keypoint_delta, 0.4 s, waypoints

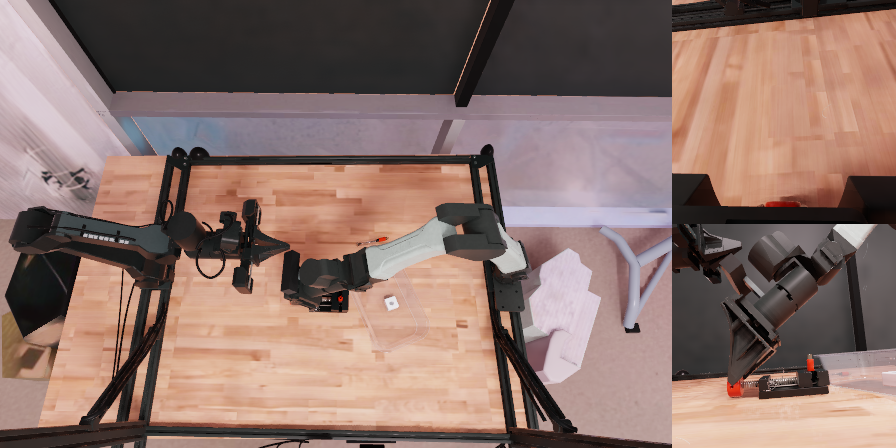R -92 1053 255, -77 64 -3, 3 9 100, 29. Camera 1084, 1 92 40, 100 -1 0

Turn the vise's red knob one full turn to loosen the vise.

R505524556499438434497460363
